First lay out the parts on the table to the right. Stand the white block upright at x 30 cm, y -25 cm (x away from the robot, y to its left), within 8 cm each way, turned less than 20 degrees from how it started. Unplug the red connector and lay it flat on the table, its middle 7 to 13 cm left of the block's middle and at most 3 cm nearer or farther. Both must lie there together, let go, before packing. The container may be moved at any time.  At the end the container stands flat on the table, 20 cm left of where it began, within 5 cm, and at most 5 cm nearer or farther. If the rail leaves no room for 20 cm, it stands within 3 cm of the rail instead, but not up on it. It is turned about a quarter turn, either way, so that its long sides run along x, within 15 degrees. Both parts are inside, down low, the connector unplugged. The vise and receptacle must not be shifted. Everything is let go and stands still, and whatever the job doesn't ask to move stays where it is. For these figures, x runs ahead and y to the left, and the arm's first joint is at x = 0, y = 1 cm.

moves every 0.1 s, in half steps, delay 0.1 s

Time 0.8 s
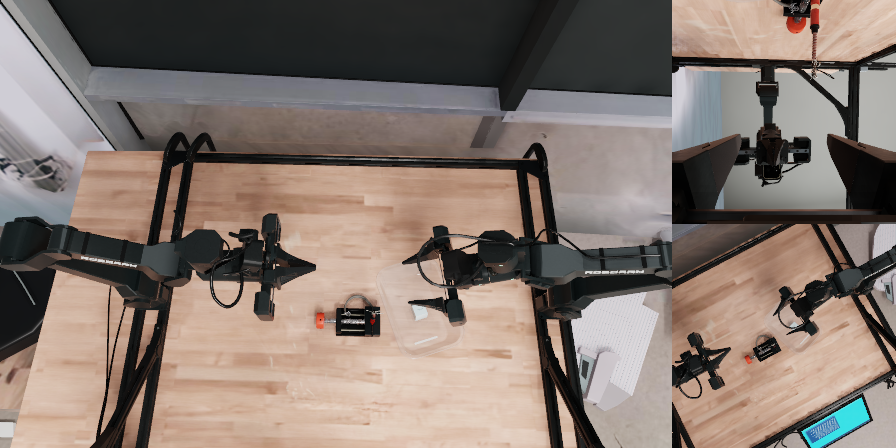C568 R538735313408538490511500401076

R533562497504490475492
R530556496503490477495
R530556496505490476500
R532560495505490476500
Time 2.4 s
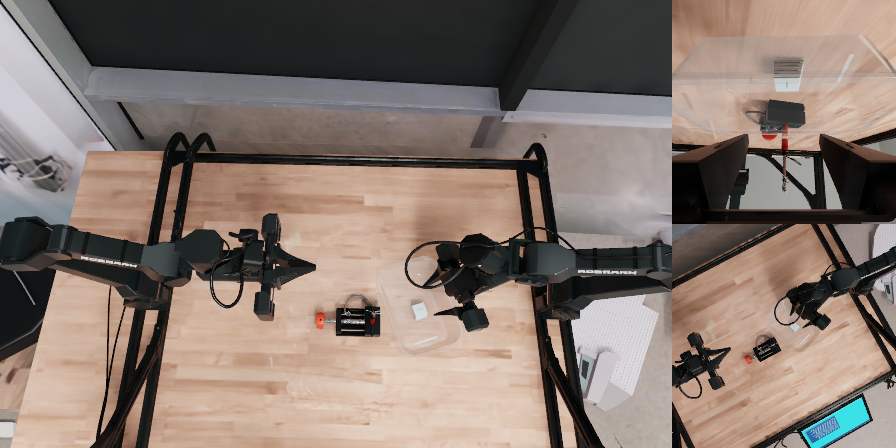C568 R553762312432571481527501404062

R504510500
R503508498
R502504499
hold
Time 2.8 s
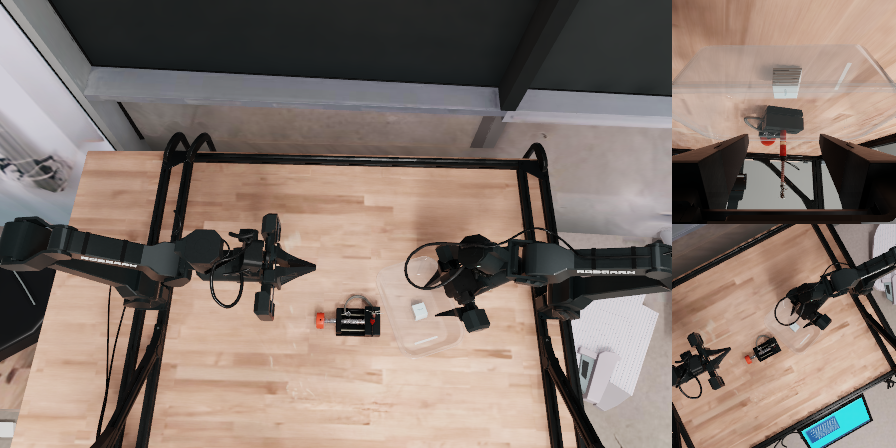C568 R554763312433572481528501404062

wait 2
R499508498502500492500
R498512497503500485500
R494516497507500475500
R493520495510502469500
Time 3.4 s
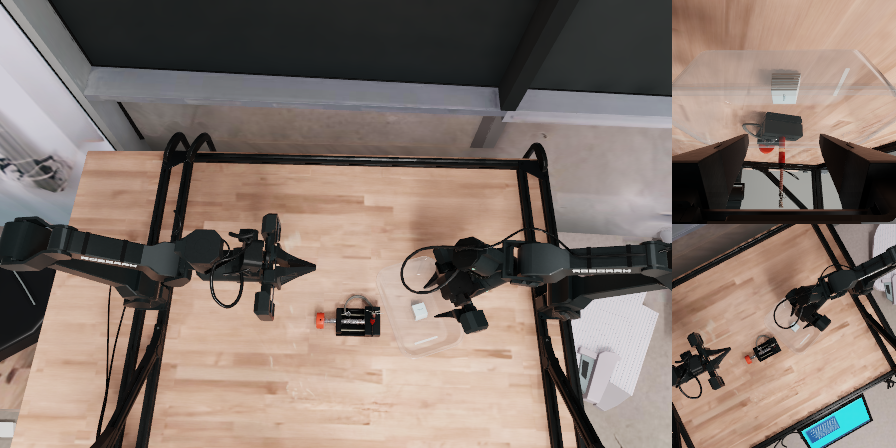C568 R553765311440578482528500404062

R493526495511502464500
R493528495510502462500
R490530494509502463500
R490534494510502464500
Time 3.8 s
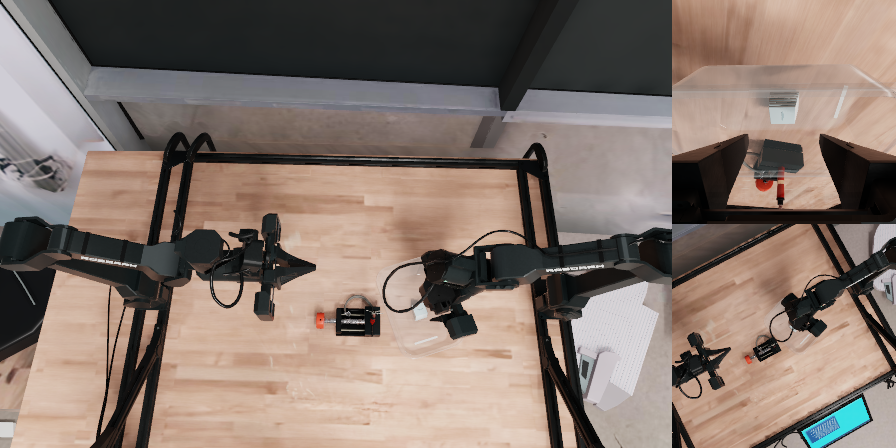C568 R552769310459591489528500404062

R491540496510502469500
R492544498508500474500
R495542499504500484500
R496538498502500492500
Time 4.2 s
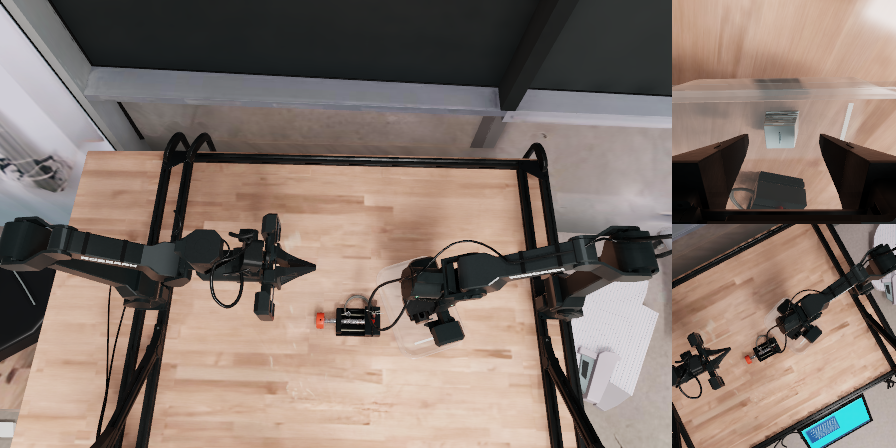C568 R551778310480598495528500404062

R497522499502500496460
R500508500501500497460
R501500502500500500460
R500500500500500500470
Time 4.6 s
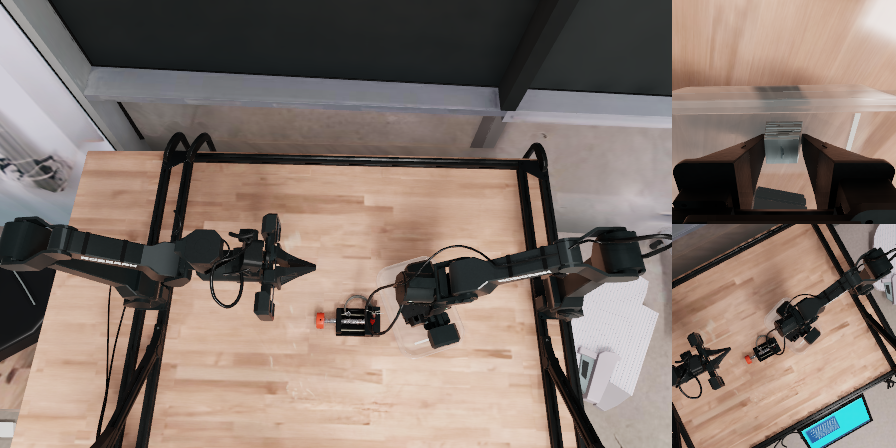C568 R550781310481598495527501404030

R502502499500500500471
R500500500500500500471
R500500500500500500471
R500480500
R503458501
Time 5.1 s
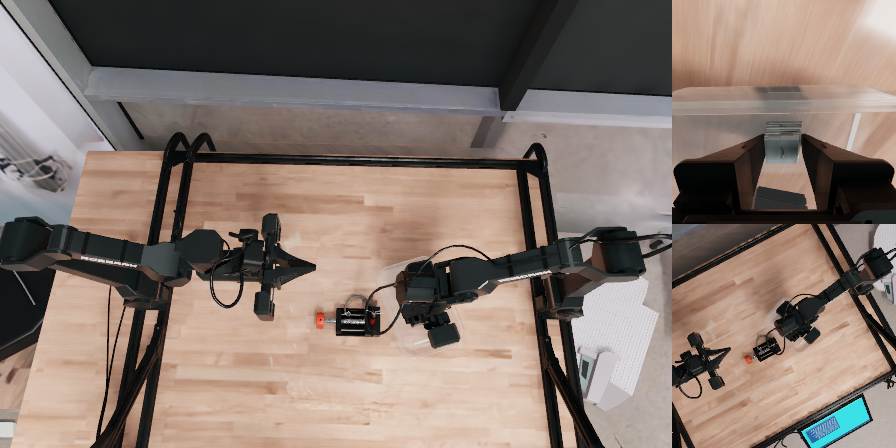C568 R550780310481598495527501404030

R500430500
R500418500
R500430500
R503452501
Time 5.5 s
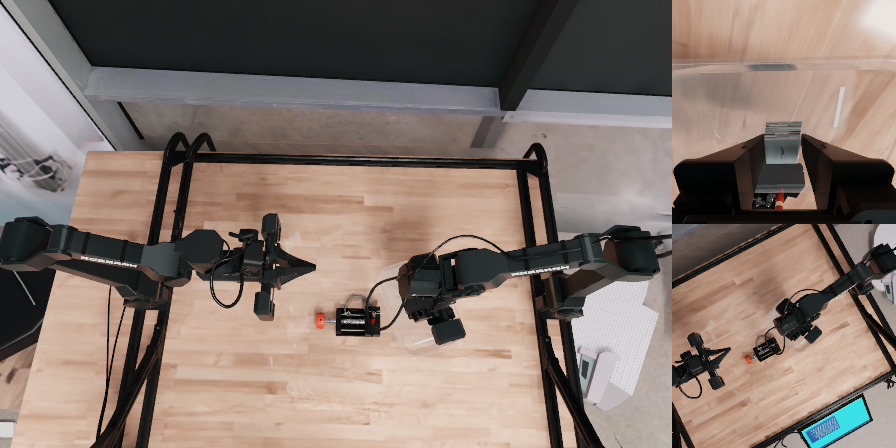C568 R550766310481598495527501404030

R502476499
R500492500
hold
hold
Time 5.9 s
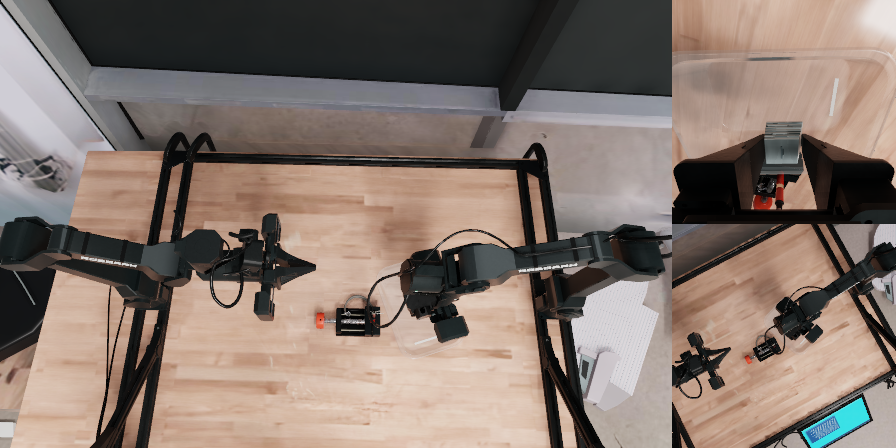C568 R550763310481598495527501404030

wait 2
R501500522
R504500546
R504498567
R504498571
R503498574
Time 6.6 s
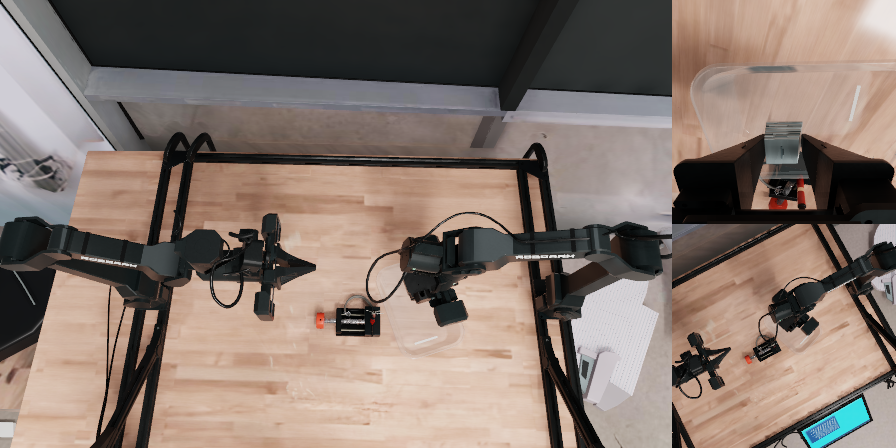C568 R551762321481598495527500404030

R501498546
R504498546502500499490
R502498559
R503496574
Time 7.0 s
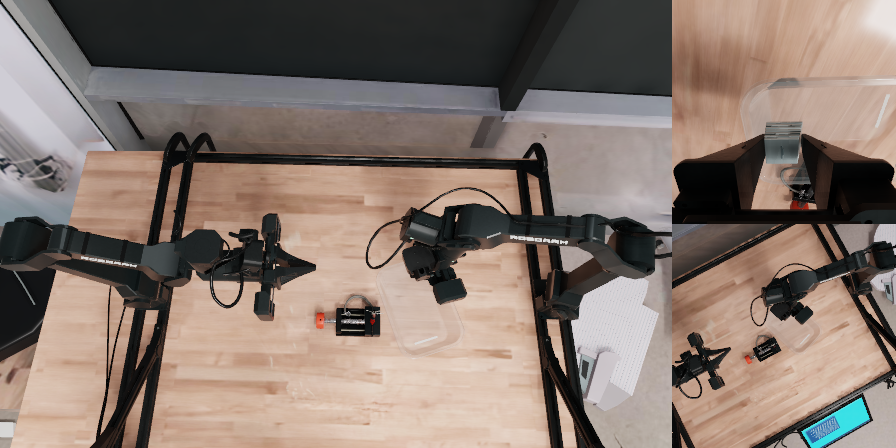C568 R552762332481598495527500404030

R501496550
R504502551
R502504564
R503506574502500499490
